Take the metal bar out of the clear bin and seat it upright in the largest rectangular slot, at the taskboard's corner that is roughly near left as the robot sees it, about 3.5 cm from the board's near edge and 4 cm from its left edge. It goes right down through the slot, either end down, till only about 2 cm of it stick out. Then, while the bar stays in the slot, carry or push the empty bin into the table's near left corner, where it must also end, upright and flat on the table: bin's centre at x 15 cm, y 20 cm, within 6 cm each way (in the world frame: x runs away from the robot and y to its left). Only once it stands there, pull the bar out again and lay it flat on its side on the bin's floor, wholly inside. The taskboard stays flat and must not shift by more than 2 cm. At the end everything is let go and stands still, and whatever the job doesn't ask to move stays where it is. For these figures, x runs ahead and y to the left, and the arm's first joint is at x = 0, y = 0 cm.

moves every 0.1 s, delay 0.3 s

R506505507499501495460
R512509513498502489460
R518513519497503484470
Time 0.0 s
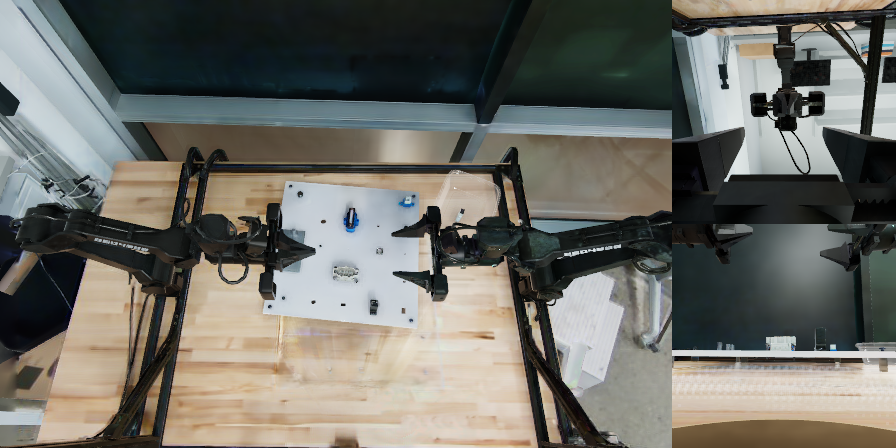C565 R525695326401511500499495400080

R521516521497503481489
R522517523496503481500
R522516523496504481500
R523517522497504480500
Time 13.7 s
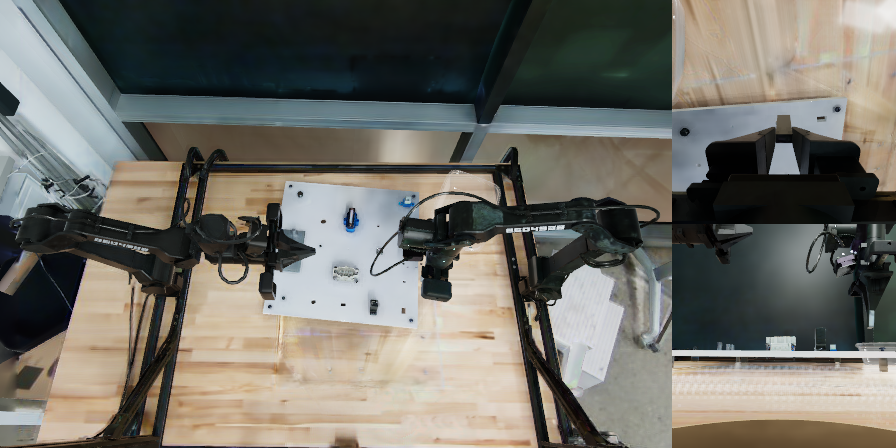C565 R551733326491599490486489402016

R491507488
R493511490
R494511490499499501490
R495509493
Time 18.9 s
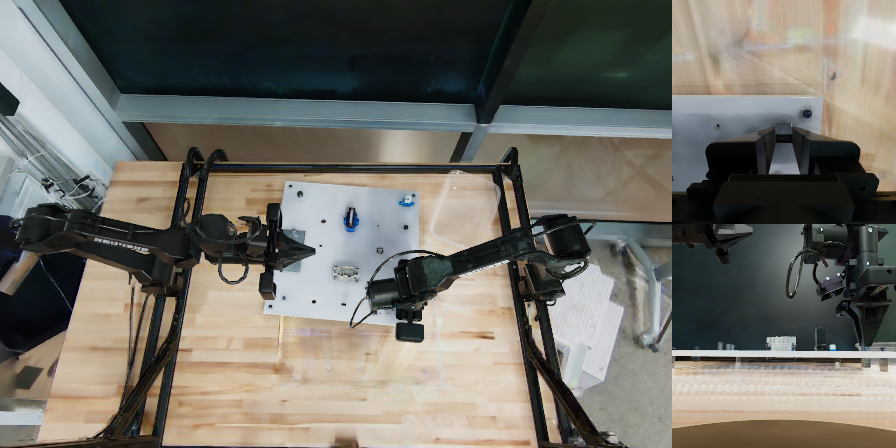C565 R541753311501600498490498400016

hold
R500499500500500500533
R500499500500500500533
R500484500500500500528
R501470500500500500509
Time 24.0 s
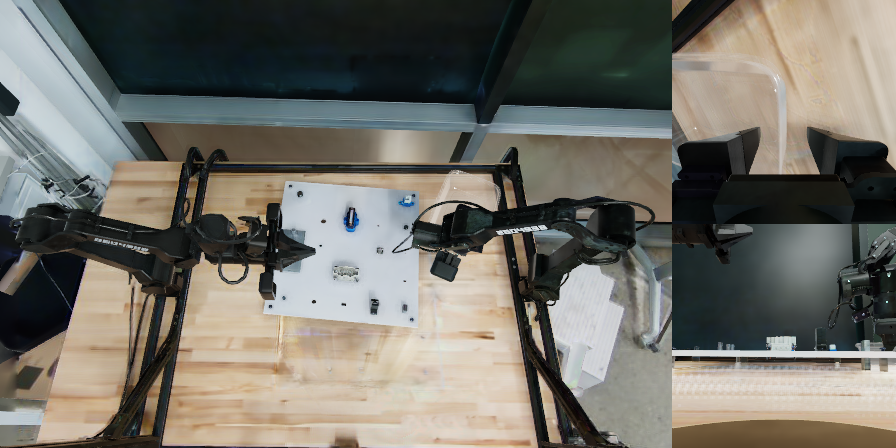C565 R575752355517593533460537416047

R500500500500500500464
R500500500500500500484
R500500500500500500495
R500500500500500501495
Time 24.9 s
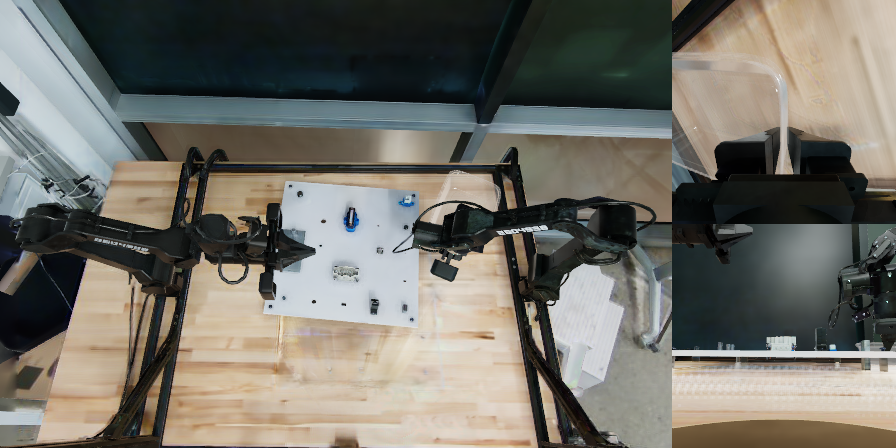C565 R575752355517593534460538416006

R501492495500499500496
R501483491500498500495
R505481480500492500495
R510484472501488500496
R507491480501491500496
R508496479500491500496
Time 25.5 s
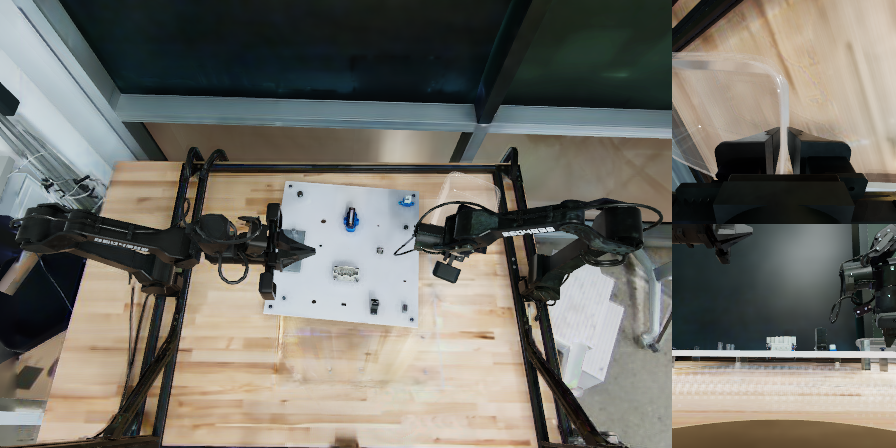C565 R576748352516593534463537415005

R511498472500488500496
R511499472500488500496
R508499471500492500496
R506499468500494500496
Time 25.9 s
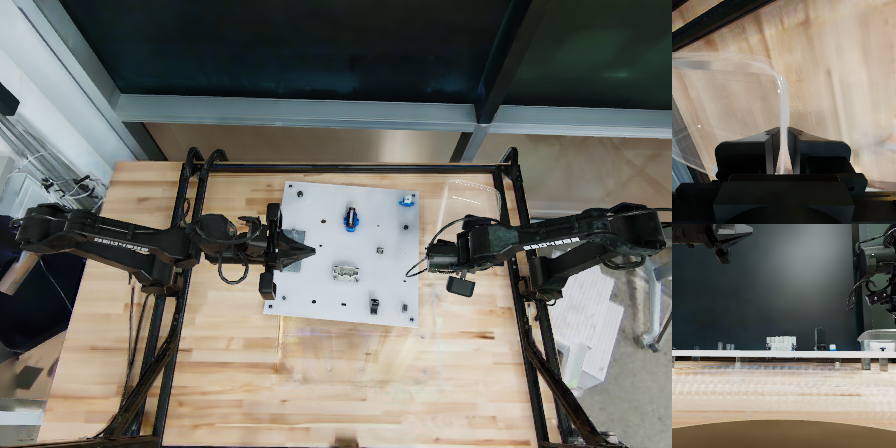C565 R579745342510593537476538411005

R504499463500493501496
R504499478500496500496
R502500478500498500496
R502500471500498500496
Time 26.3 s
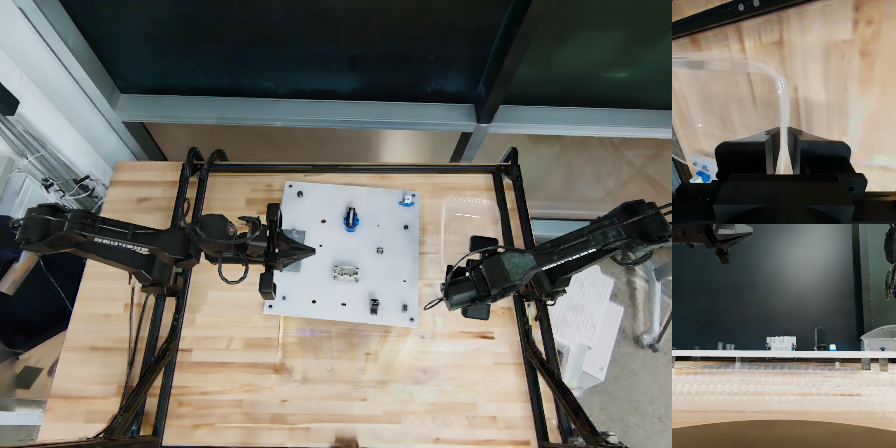C565 R582745330505593538488538408005

R503500462500497500496
R502500477
R500500477500499500496
R500500471
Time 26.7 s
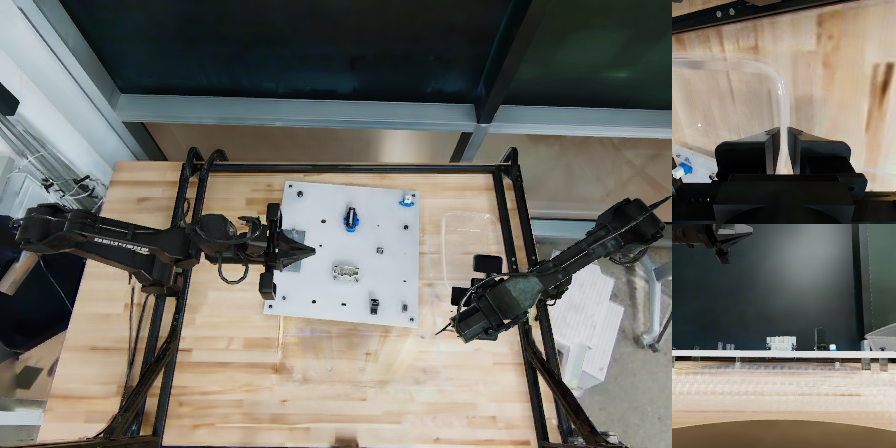C565 R583745318503592538492538408005

R501500462499498500496
R501500477
R500500477
R500500470
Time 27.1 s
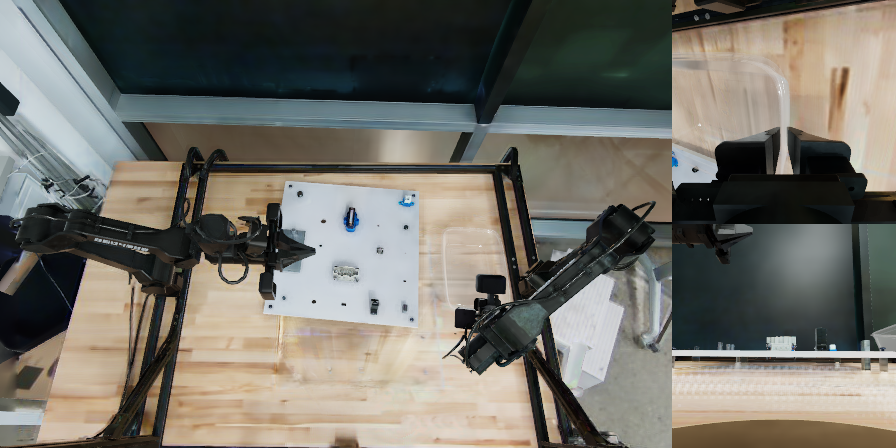C565 R583745307503592538494538408005

R500500462500499501496
R500500478
R500500478
R500500471
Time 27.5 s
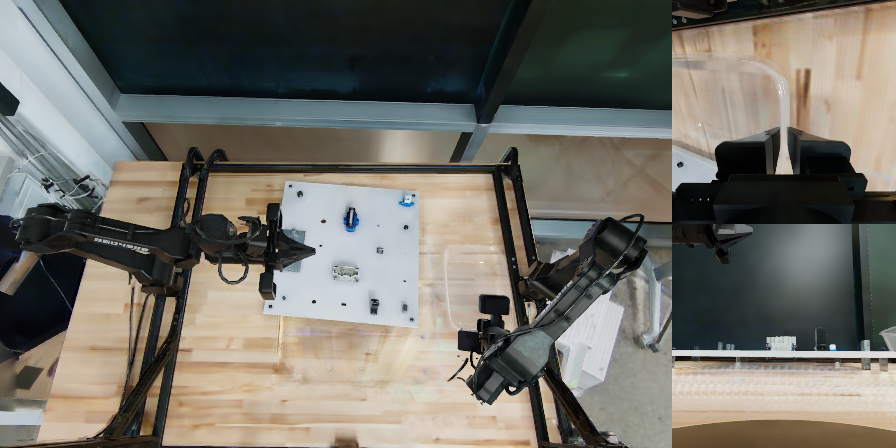C565 R583745296502593538495538408005

R500500462500499500496
R500500477
R500499477
R500500470
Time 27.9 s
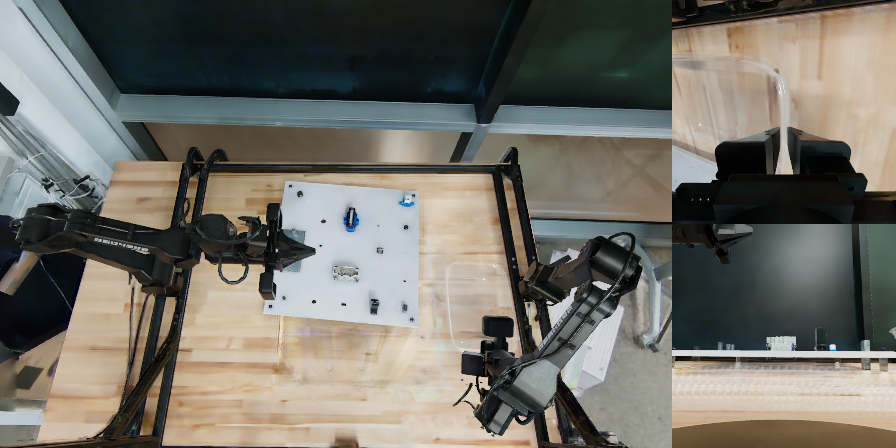C565 R583746284501592538496538408005

R500500462499499500496
R500500477
R500500477
R500502471
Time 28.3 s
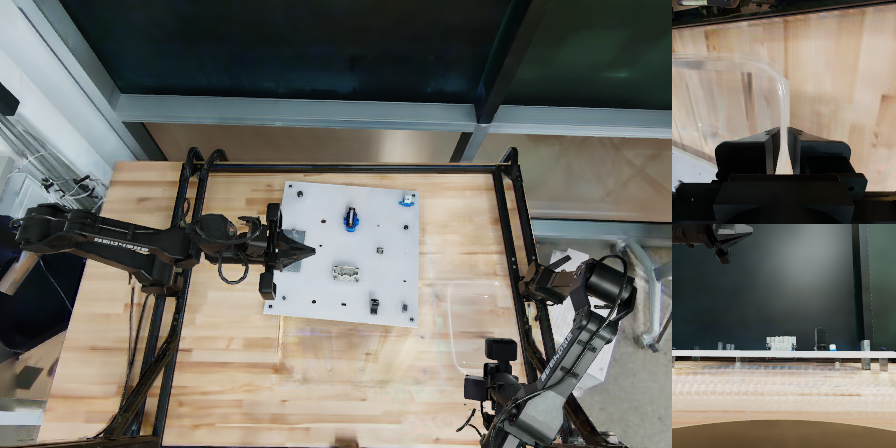C565 R583746273501592538497538408005

R500502465
R500501477
R500504483500499500496
R500508485
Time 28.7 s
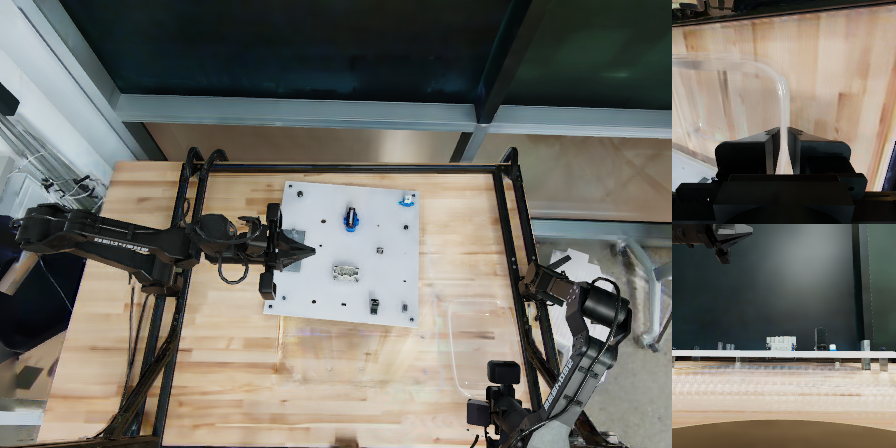C565 R583747262501593538498538408005

R500509486
R499507489
R499505491
R499504492
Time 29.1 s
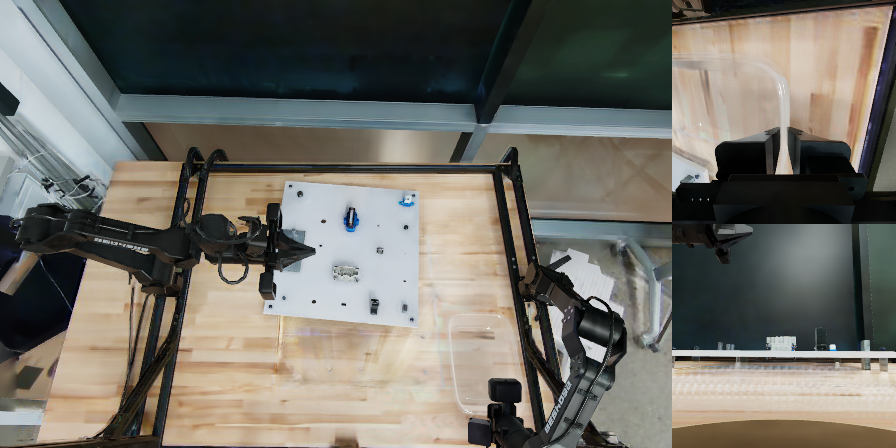C565 R583749255501592538499538408005

R500503493
R500503494
R500502495
R499503495
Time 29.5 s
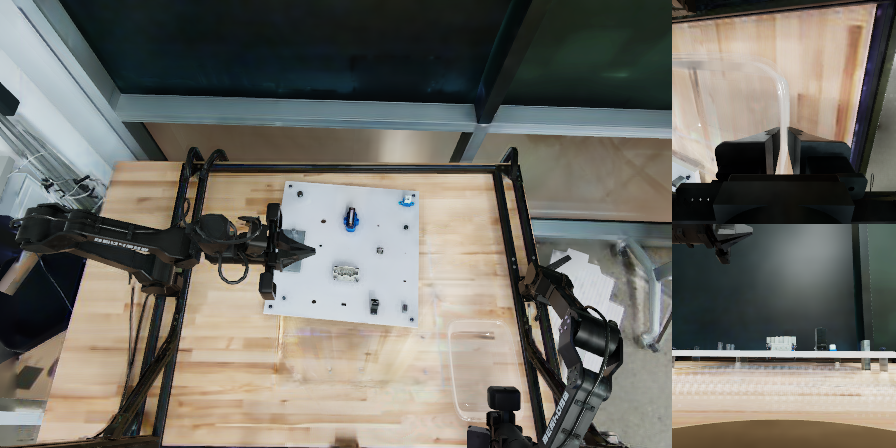C565 R583752252501592539499539408005

R500503494
R499502496
hold
hold
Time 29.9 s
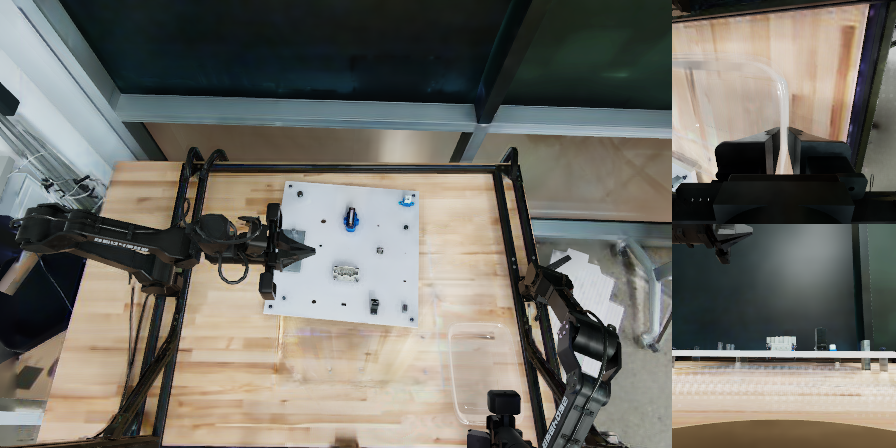C565 R583752250501592539499539408005

hold
R500500500500500500540
R500500500500500500540
R500490498498500503531
R500478496497500506512
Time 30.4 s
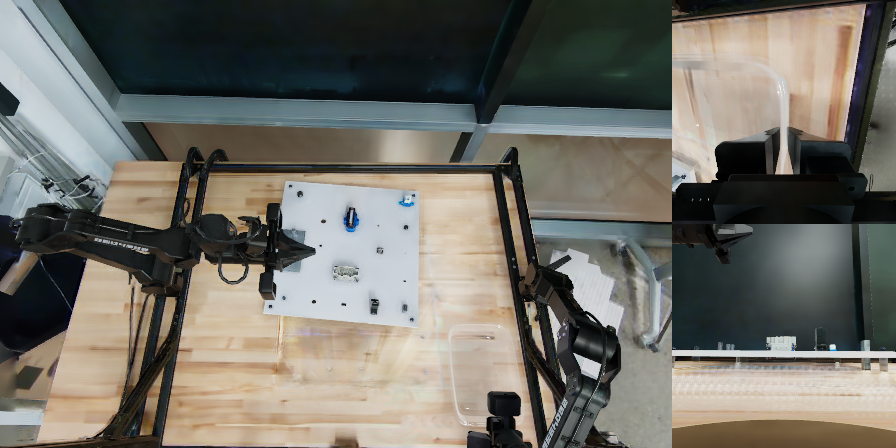C565 R583753250501592539499539408009

R494470502495499512500
R489467508493498515500
R484480520494498513500
R481493528495499511500
